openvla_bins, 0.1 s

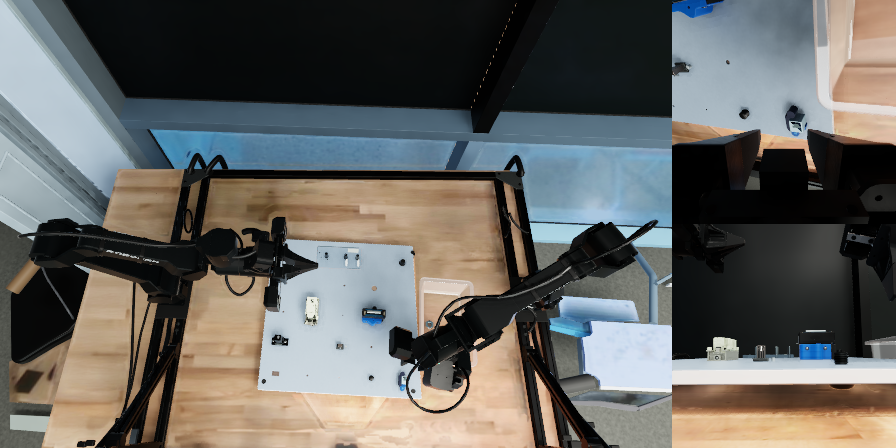R 170 312 939, -40 59 70, 91 35 23, 41. Camera 1079, 0 -42 -91

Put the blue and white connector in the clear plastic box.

128 130 129 131 128 126 127
